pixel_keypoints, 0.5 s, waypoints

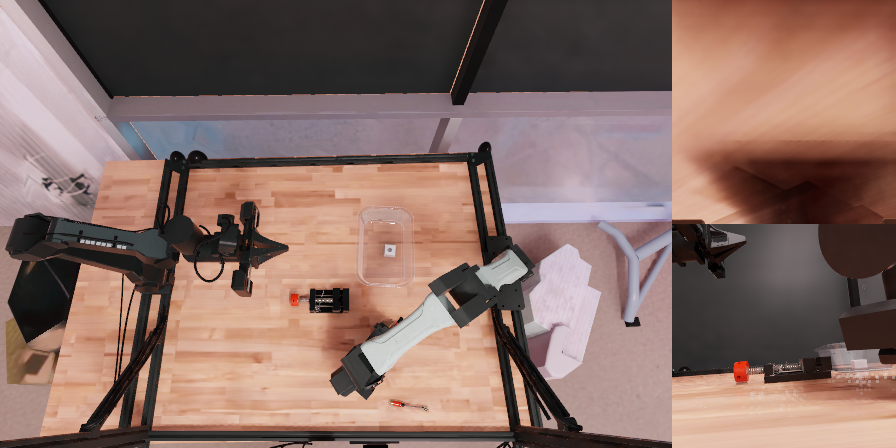R 150 257 1036, 28 2 96, -76 -61 23, 24. Camera 1067, 0 -40 -92

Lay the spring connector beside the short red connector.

R556675440568684443559653448
